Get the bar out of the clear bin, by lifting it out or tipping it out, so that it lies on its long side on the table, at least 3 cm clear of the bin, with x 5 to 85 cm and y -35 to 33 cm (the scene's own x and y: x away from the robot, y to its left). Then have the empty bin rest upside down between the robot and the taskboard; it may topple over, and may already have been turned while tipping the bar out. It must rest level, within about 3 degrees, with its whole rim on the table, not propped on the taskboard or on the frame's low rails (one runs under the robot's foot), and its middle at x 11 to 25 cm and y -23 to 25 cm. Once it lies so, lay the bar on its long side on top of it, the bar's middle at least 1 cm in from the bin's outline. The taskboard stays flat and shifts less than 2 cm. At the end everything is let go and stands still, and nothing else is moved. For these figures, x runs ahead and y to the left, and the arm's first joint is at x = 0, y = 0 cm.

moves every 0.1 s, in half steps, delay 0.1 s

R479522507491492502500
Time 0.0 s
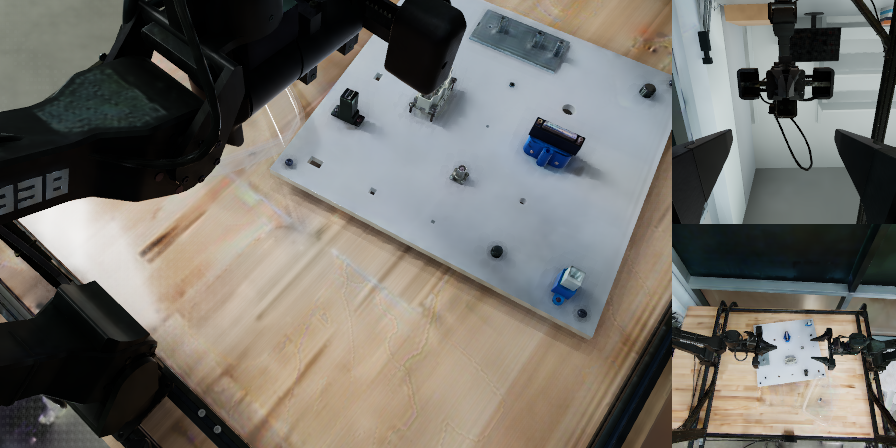C562 R514569346564508576424500565080

R459544513484484503500
R452556517481482505500
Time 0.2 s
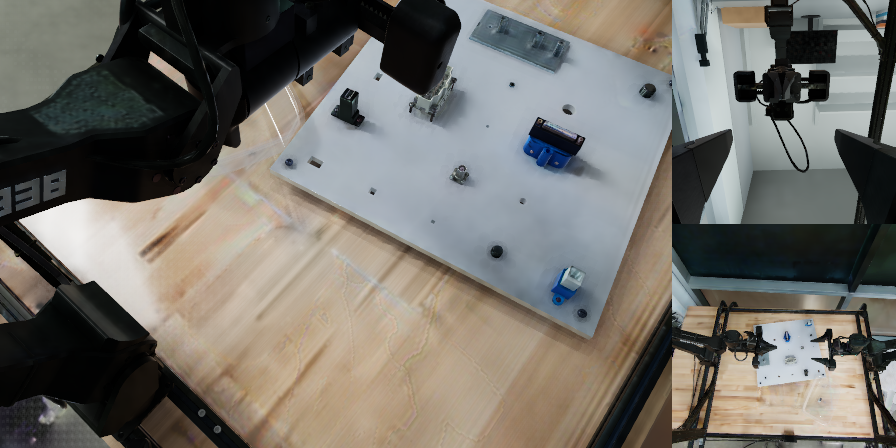C562 R512571347562511578422500562080

R452554517480480504500
R452554517477478503500
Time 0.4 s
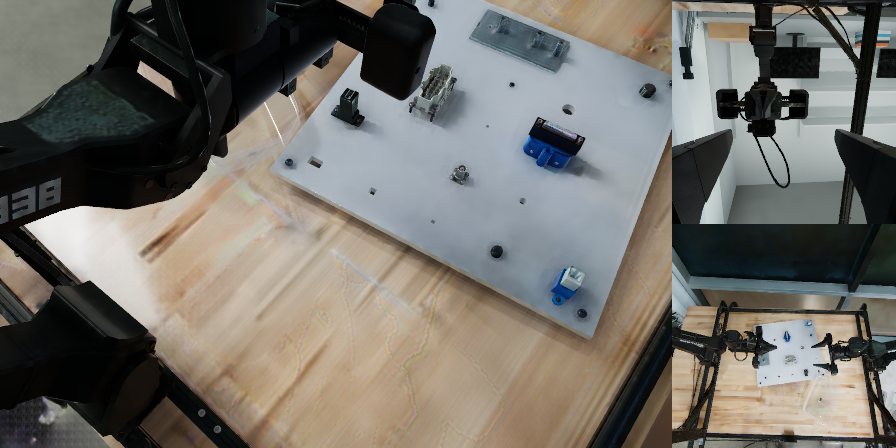C562 R507577349556517581417503556080

R457548514480482504500
R456546513480482504494
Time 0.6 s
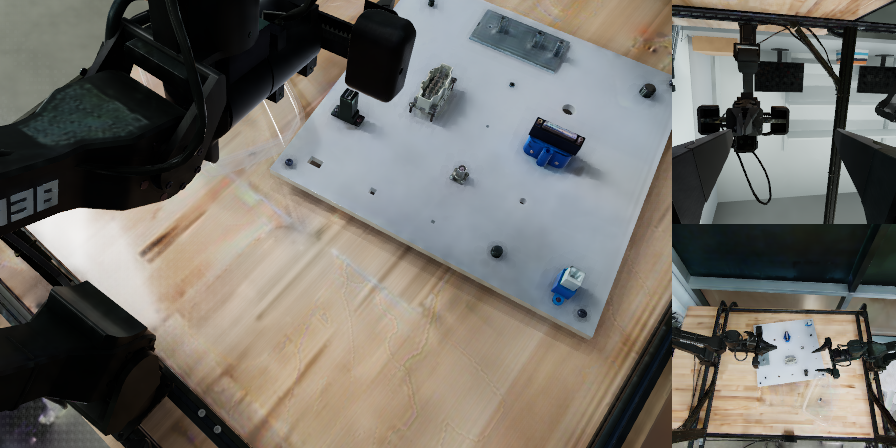C562 R502582350550524583413506550080

R453552515477478503494
R463542512481482502500
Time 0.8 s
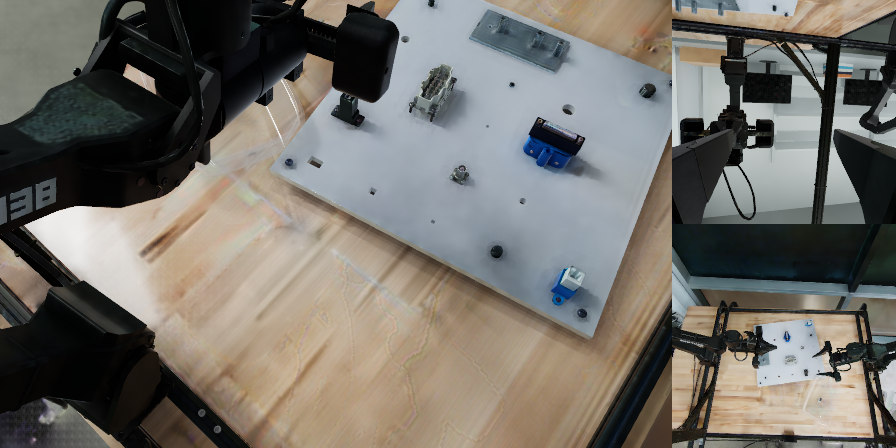C562 R498586352544530585410508544077

R463540512481480502492
R455548514477478503492
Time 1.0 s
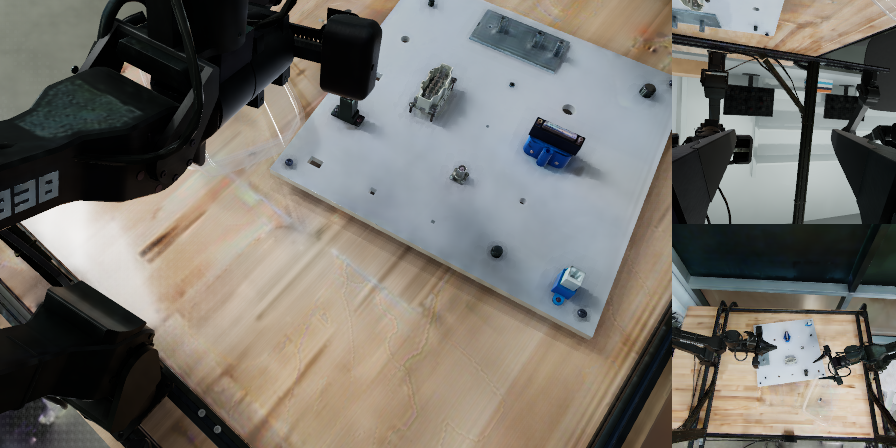C562 R494590353538536585407510537073

R465536511481484502495
R466534510480482501491
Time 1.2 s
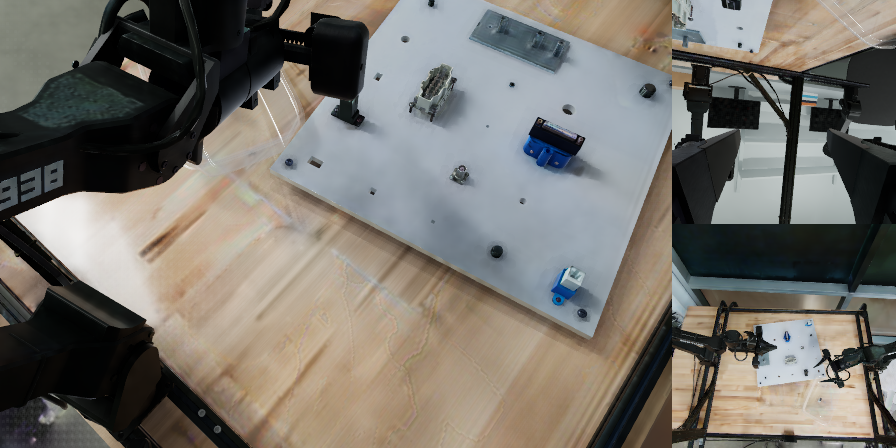C562 R489595354531543585405511529068

R461542512477476503492
R450552515473470504487
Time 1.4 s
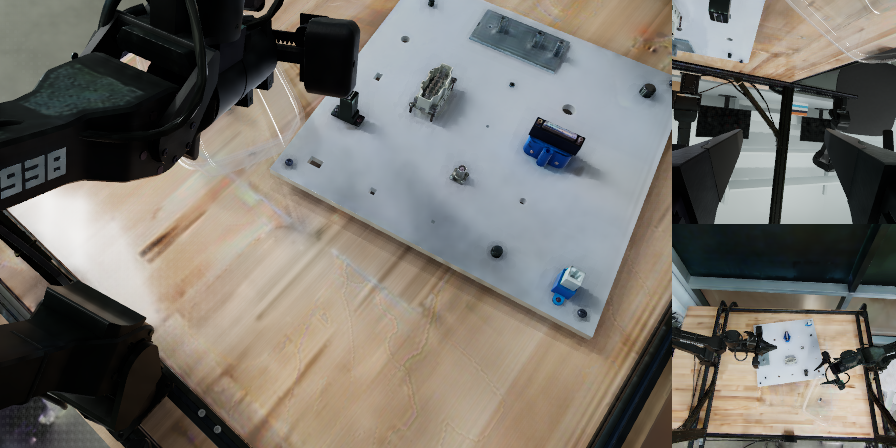C562 R486598355525549583403512523062

R450550515471470506491
R453546515470472504487
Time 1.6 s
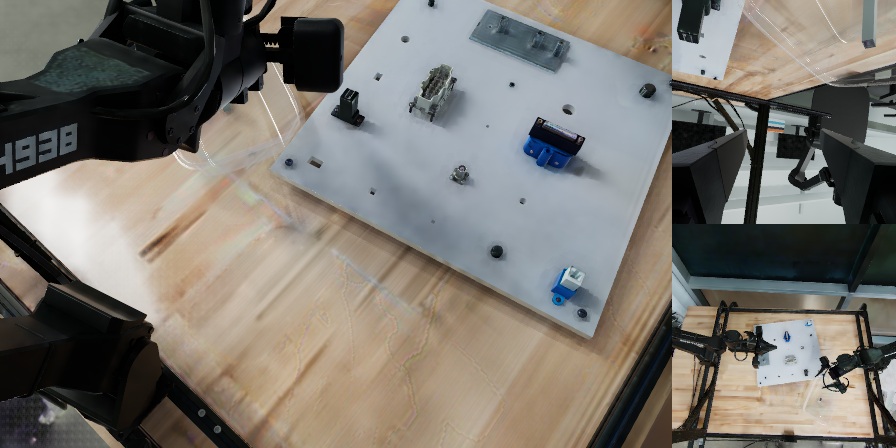C562 R481603357515557581401512511054

R455544514471472503492
R472528507484482503495
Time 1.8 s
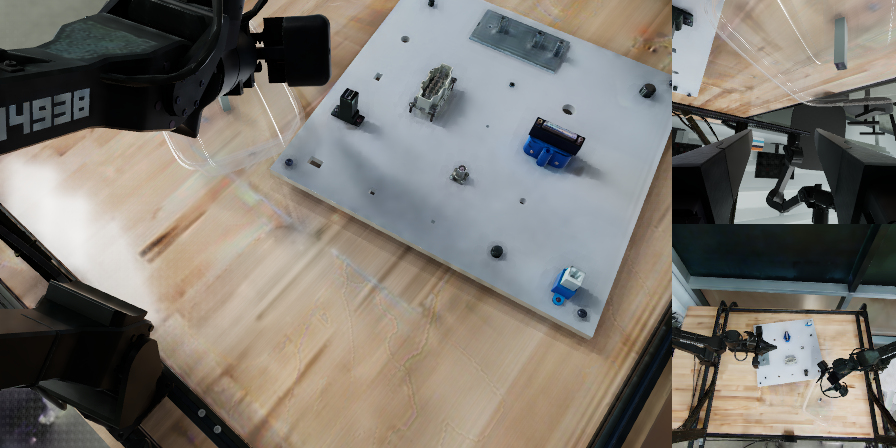C562 R476608358507566575401510500047

R477524506485484504500
R475526508483484504500
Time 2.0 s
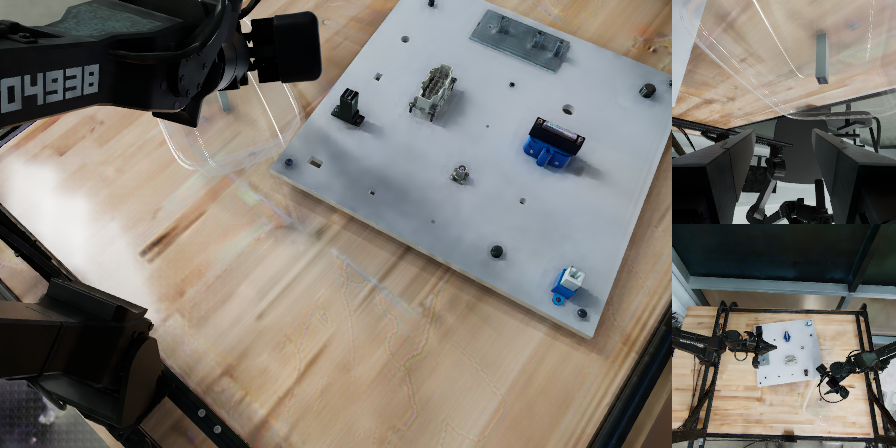C562 R474610359501570572401509493044

R471526509483482504500
R484516506490488503500
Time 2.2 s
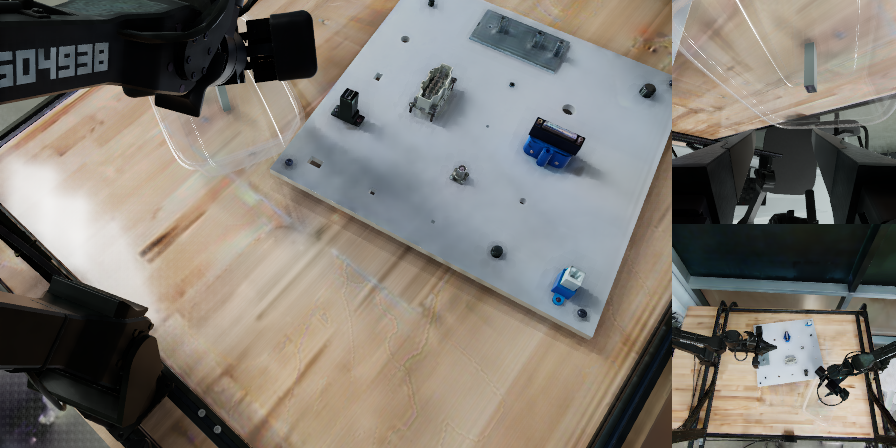C562 R471613359496574567401507487044

R490514503491492502500
R490516503491492502500
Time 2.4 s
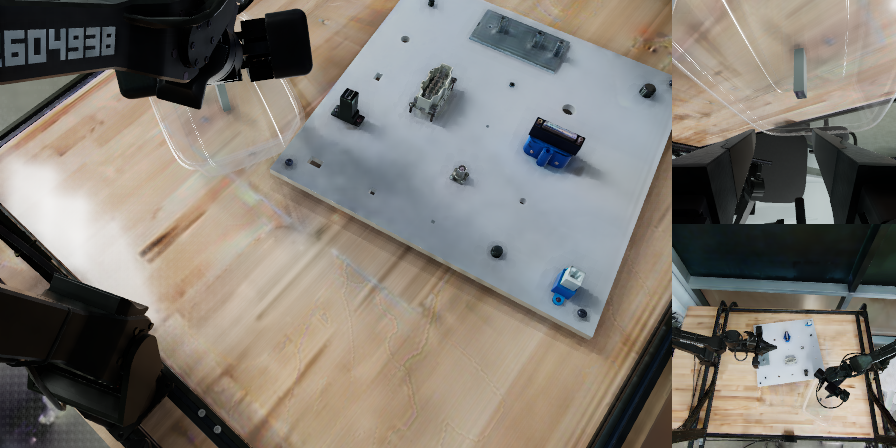C562 R470614360493576565402505483044

R488516502491492502500
R490512503494492502500
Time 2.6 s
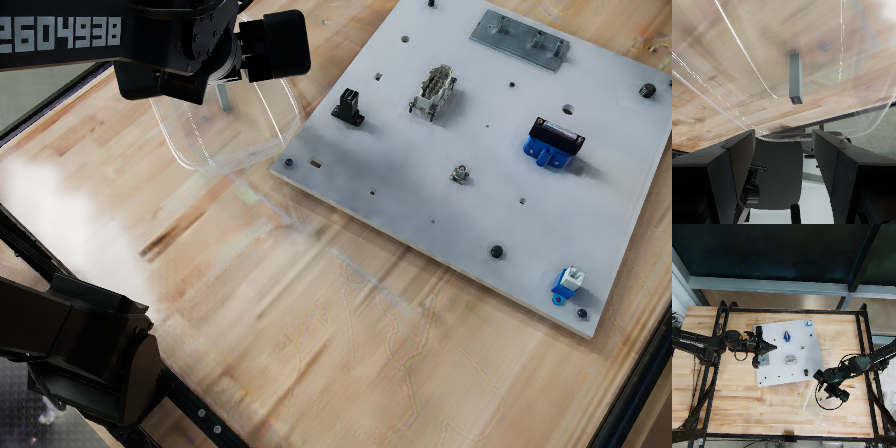C562 R468616360490578562402504480044

R491510502494494502500
R491510502494494502500
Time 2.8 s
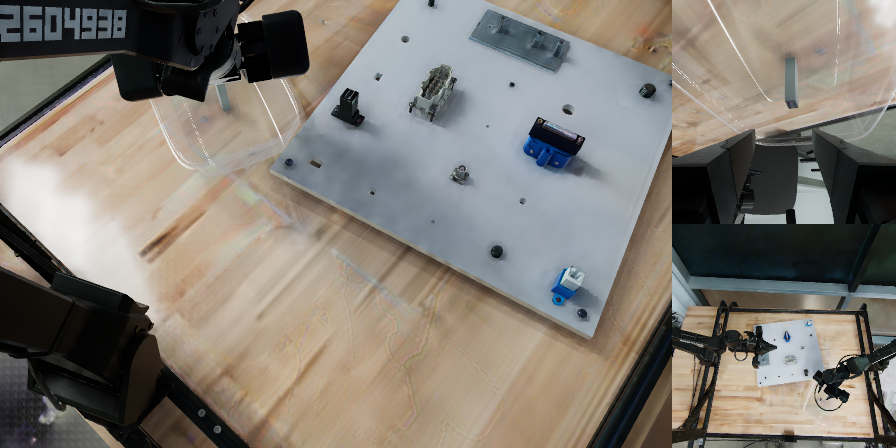C562 R468617361488579560403502478044

R491510502493494501500
R494510502496494501500
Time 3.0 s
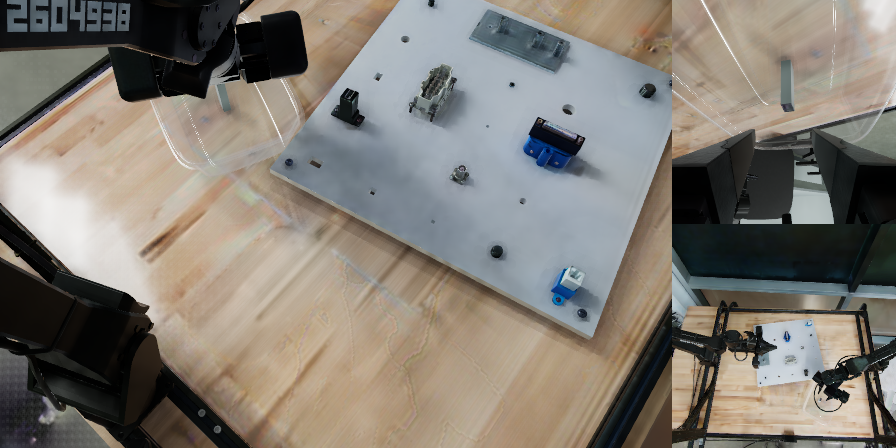C562 R467618361486580558403501476044

R496508501
R497506500
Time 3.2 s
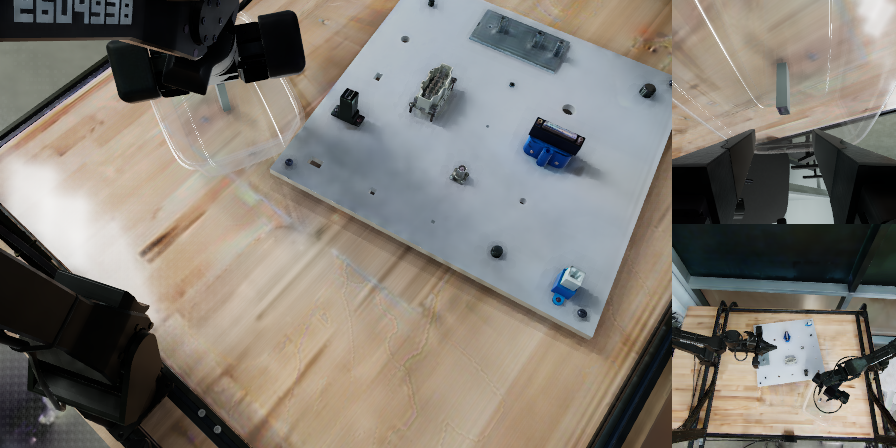C562 R466619361485581557404501474044

hold
hold
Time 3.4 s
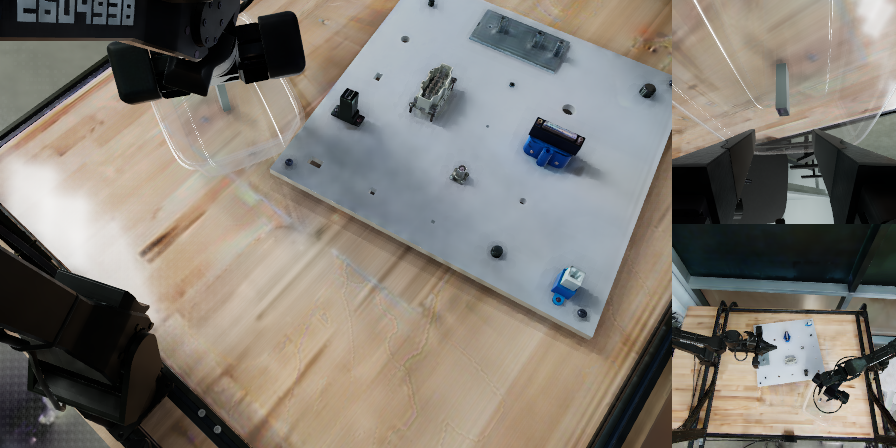C562 R466619361485581557404501473044

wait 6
R499506506497488500500
R497514513497476500500
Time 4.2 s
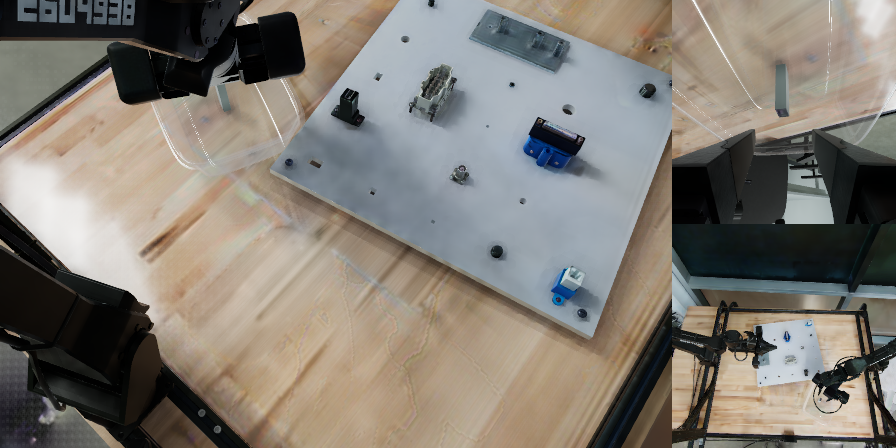C562 R466619361484581556404500472044

R497524513499476498500
R496526508502484499500
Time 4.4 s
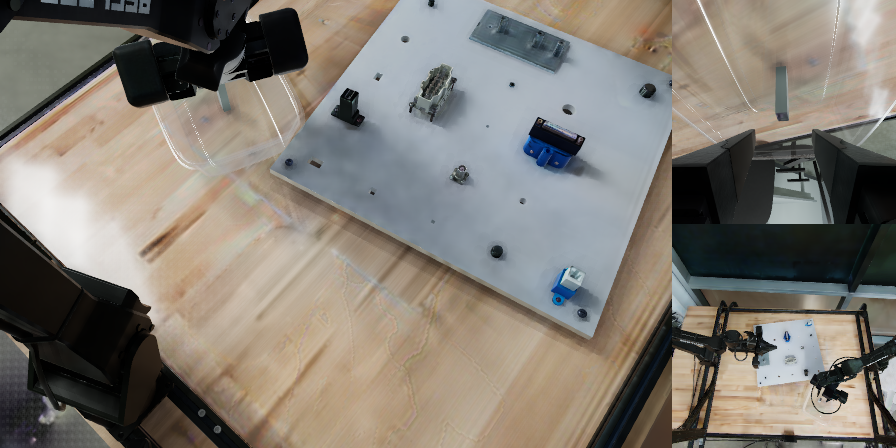C562 R466621362479582554407500464044

R498524507502490499500
R499518506500490500500
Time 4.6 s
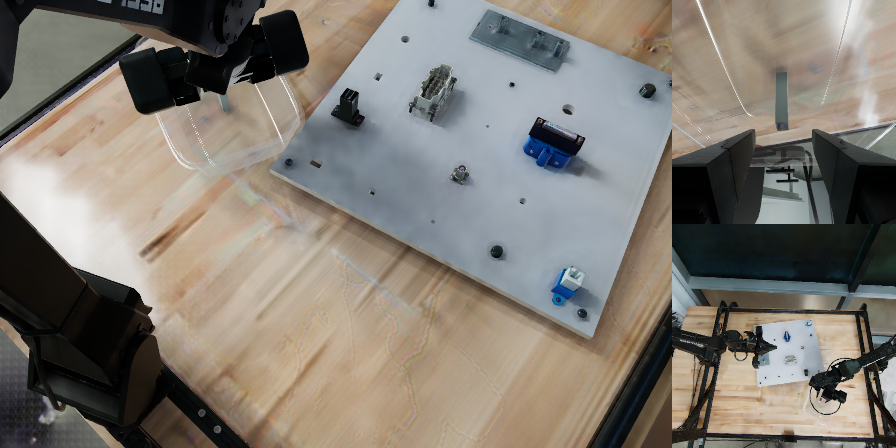C562 R465624363477581553408500460044

R500516503500492500500
R500508503
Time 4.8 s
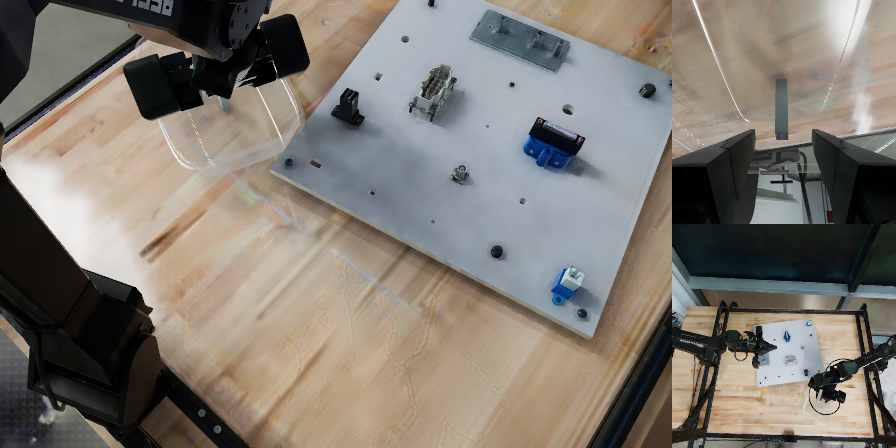C562 R465626363475582552410500457044

R500508503
R500508500
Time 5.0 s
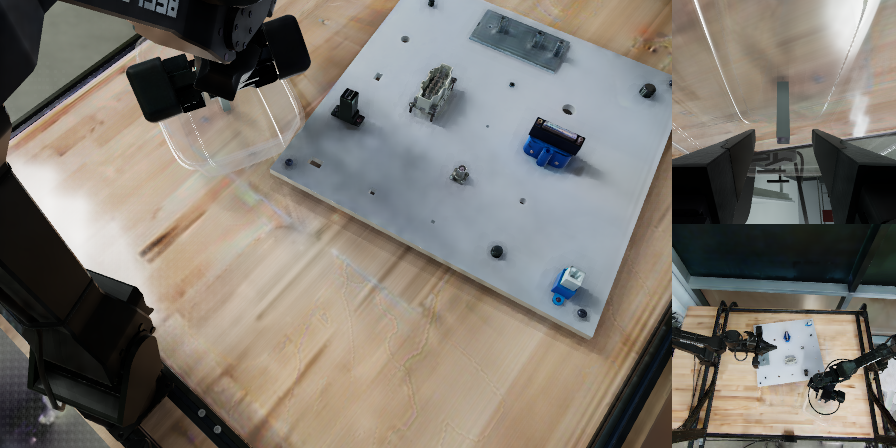C562 R465626364475581552410501456044

R500512500
R500512500
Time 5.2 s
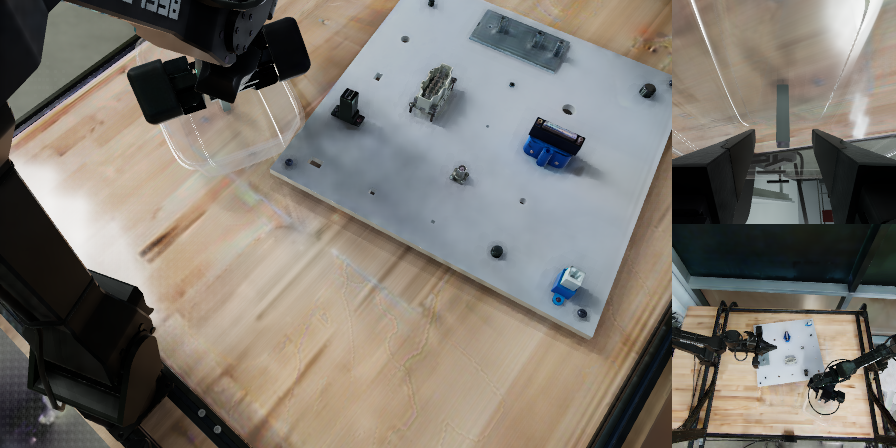C562 R465627364475581552410501456044

R501510502
R500504500
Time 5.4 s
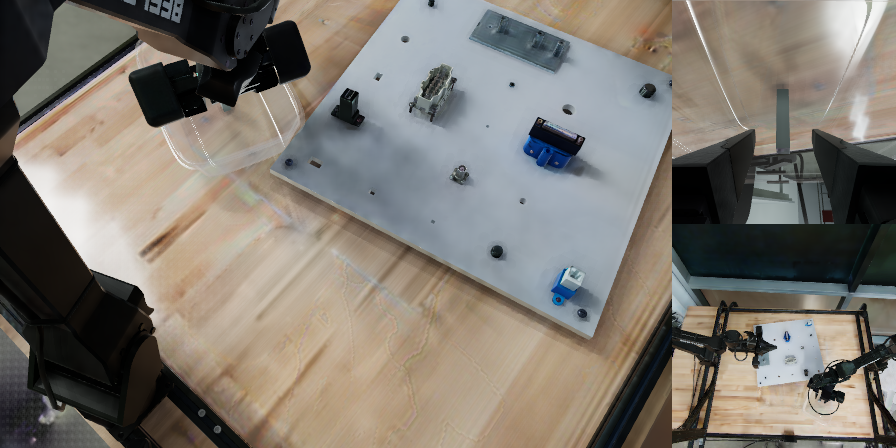C562 R465629364475581552410501456044

R500502500
hold
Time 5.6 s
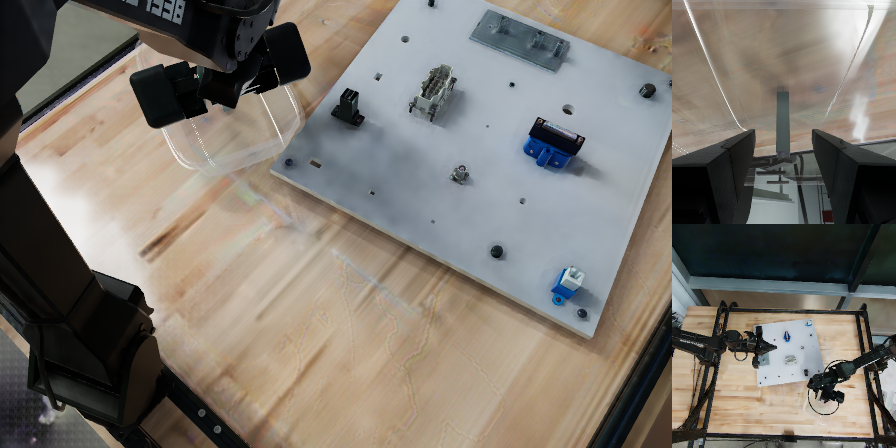C562 R465629364475581552410501456044

hold
R500500500500498500460
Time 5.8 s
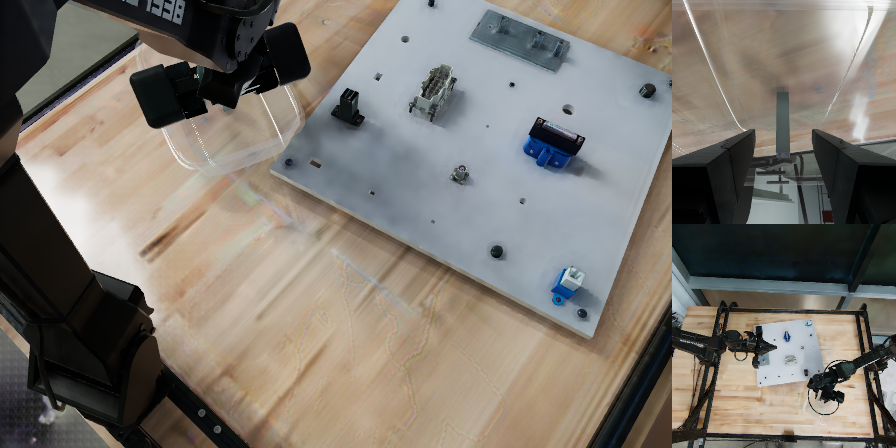C562 R465629364475581552410501456044

R500500500500498500460
R500500500500500500469
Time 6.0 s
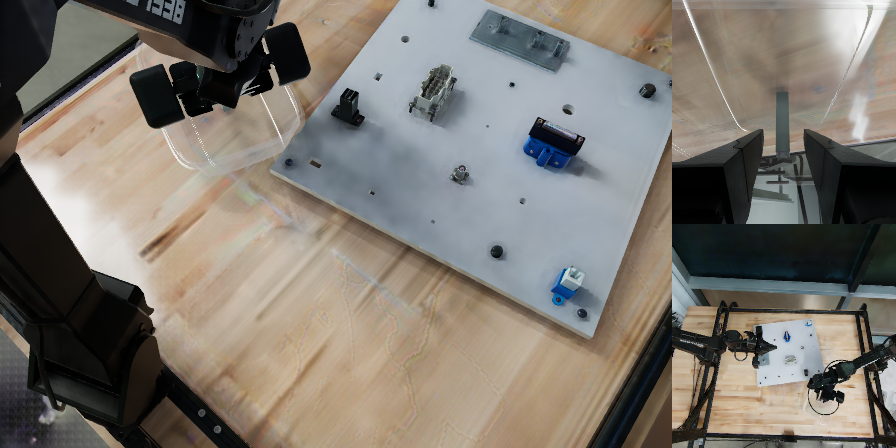C562 R465629364474581552411500455021

R500500500500500500489
R500500500500500500491
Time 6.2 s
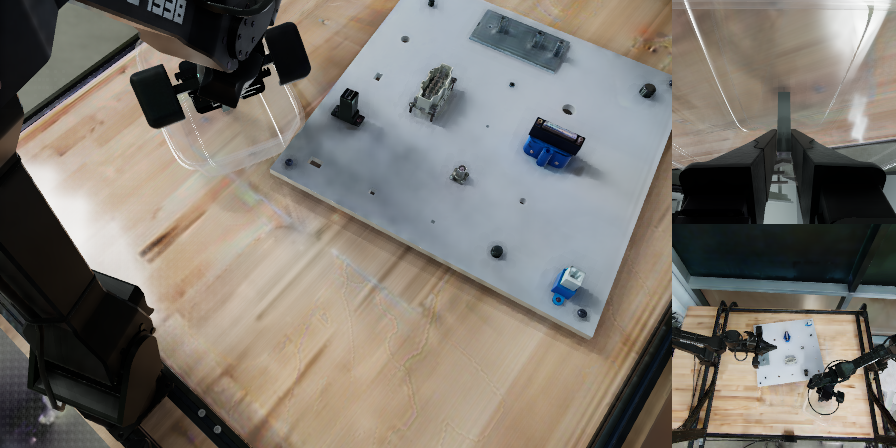C562 R465629364474581552411500455010

R500500500500500500491
R500500500500500500491
R505468493487500490491
R511434485473498483491
R523424468464502478491
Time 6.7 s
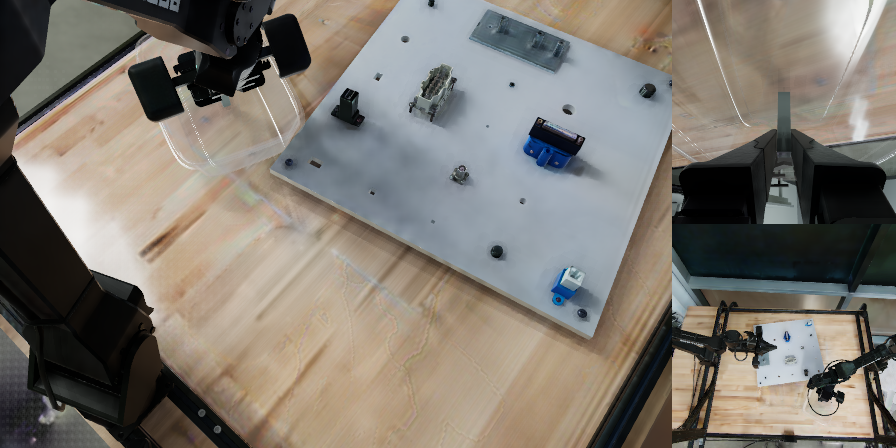C562 R466625363477585548411501455010

R532434458465504477491
R539452450469506479491
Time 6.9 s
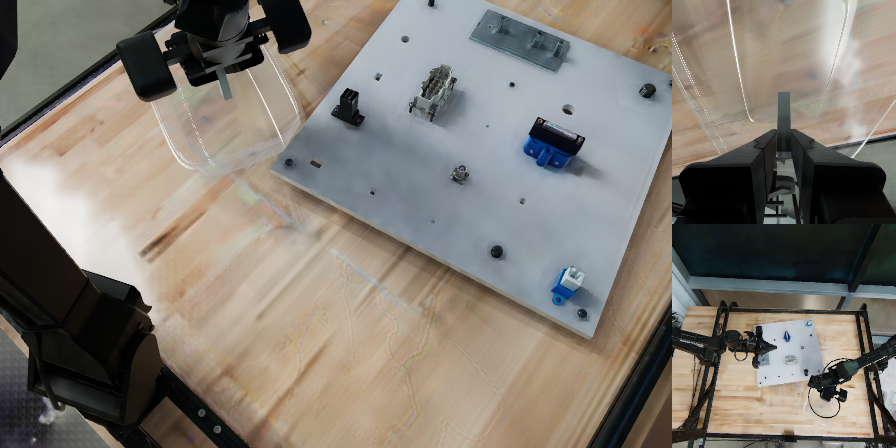C562 R468618360484592536411502455010

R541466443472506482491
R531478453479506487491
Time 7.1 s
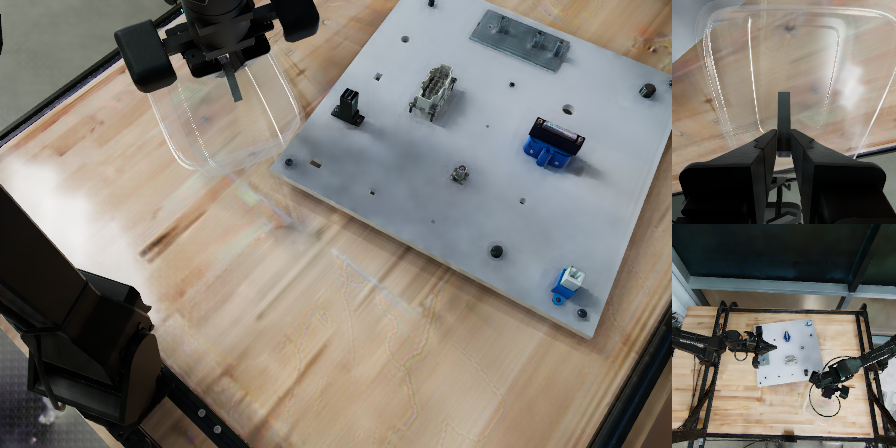C562 R472613355491596526410504456010

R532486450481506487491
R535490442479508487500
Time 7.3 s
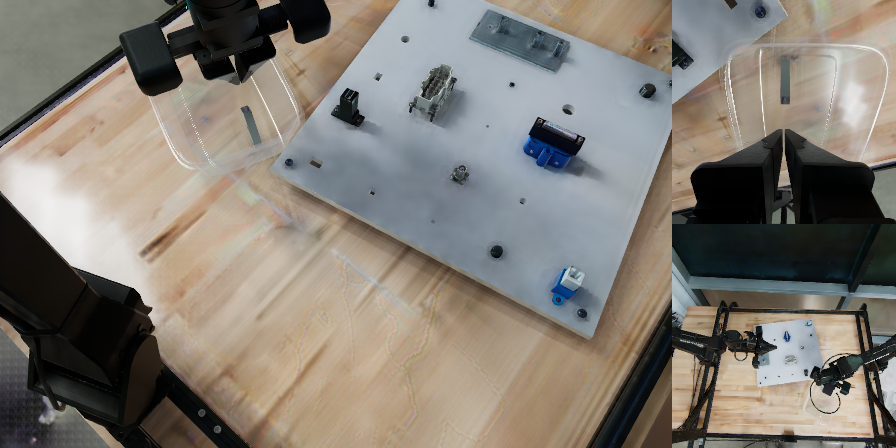C562 R475611350496598519410505458000

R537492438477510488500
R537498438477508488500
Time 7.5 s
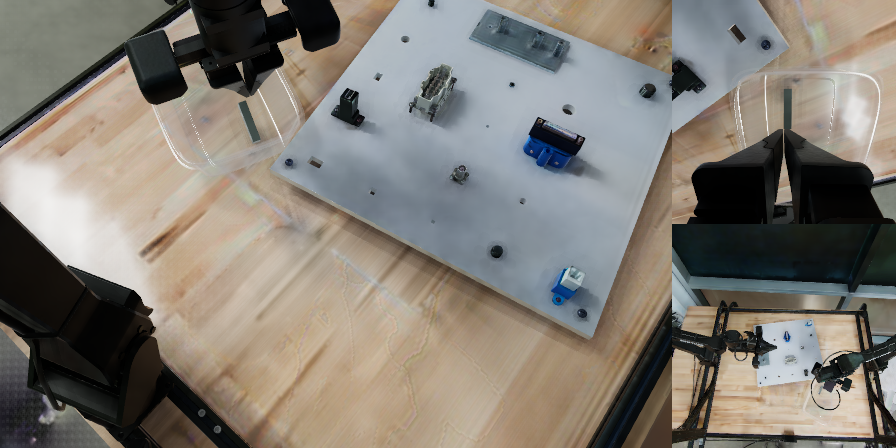C562 R479610344501599512409506460000

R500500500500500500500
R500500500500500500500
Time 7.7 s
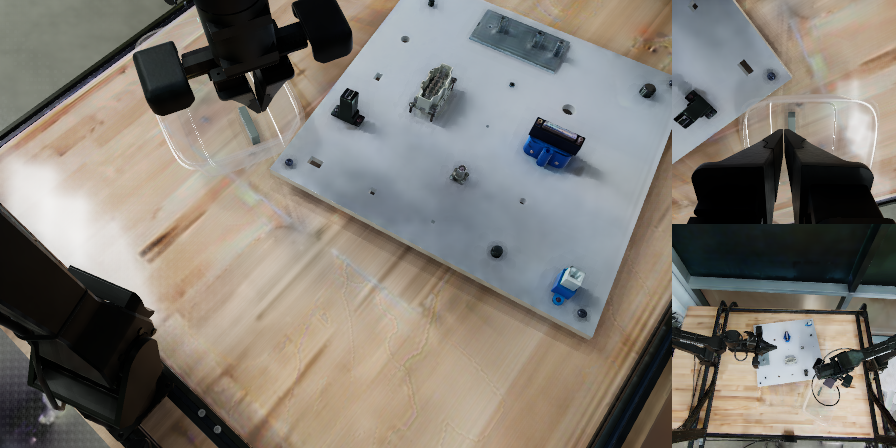C562 R482610340504600506408506461000

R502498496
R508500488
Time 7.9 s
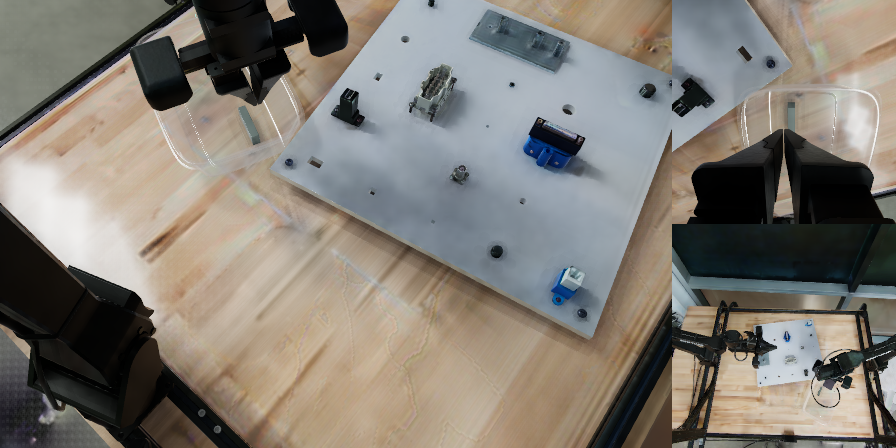C562 R481610341503600508408506461000

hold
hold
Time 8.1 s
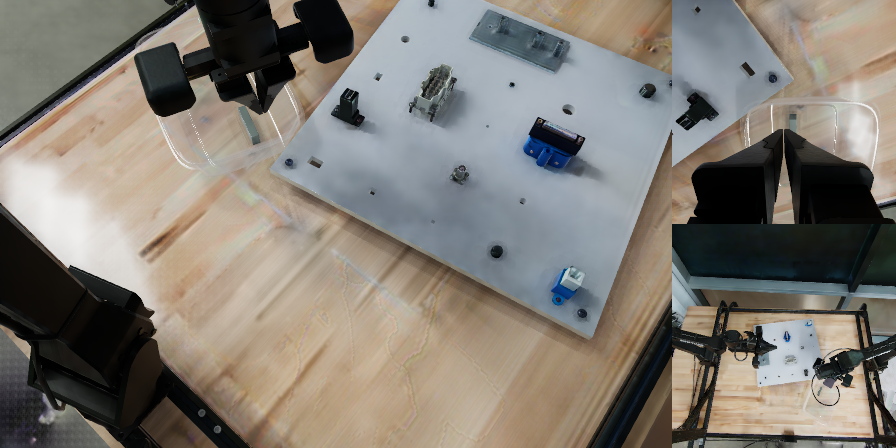C562 R482610340504600506408506461000

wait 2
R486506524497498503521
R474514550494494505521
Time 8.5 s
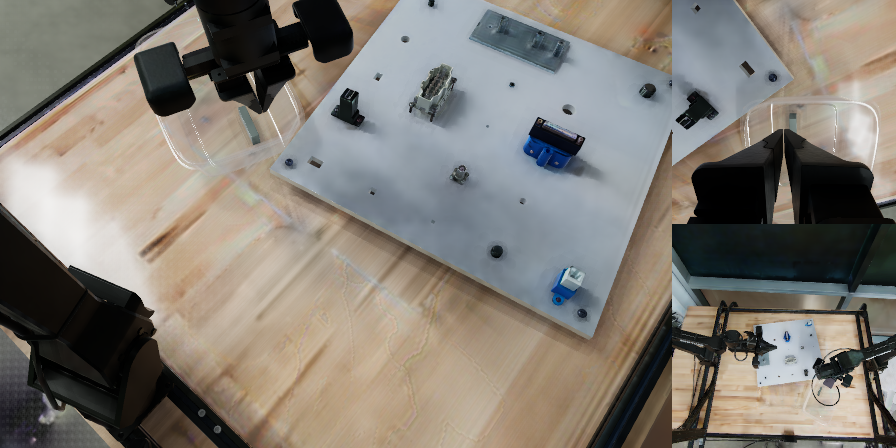C562 R481610341504600506408506461002

R471514555495494507516
R477534545497496505510
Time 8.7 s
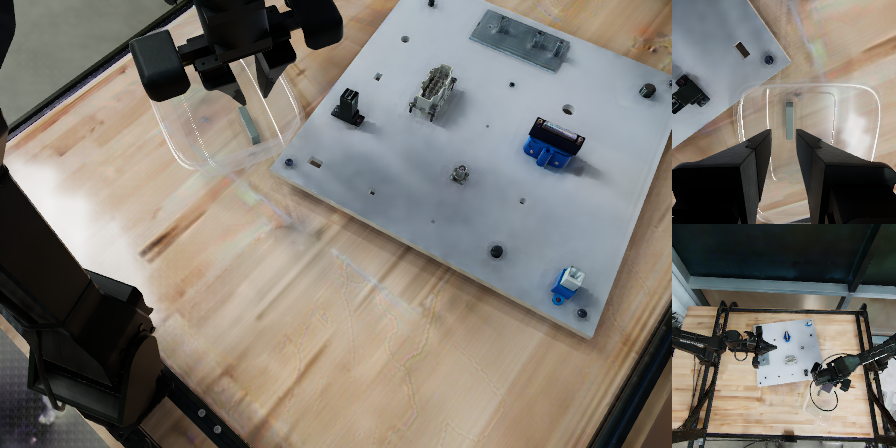C562 R478611346502600504409504459019

R482554535495498504509
R483564532495498504505
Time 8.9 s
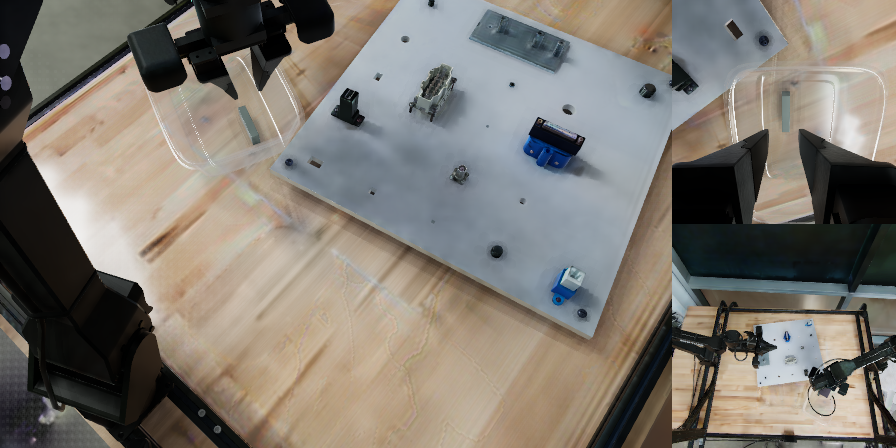C562 R476615350500600502409501458025

R488538520
R495536509
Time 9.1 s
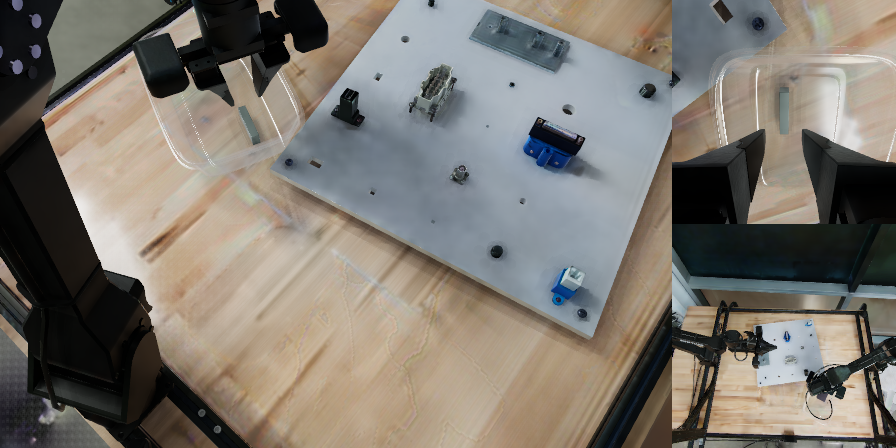C562 R475621353499600501410500457028

R498542504
R498546501
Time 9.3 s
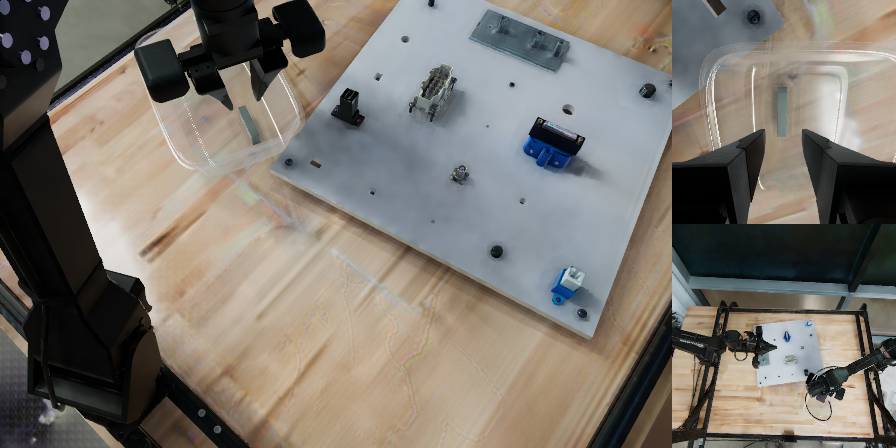C562 R474624353499600501410499457028

R500534503
R500528503
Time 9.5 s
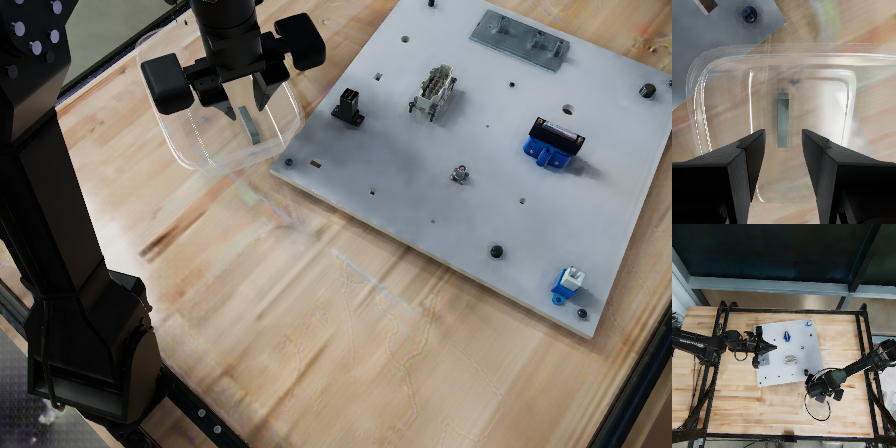C562 R474629353499600501410500457028

R500522503
R500518500
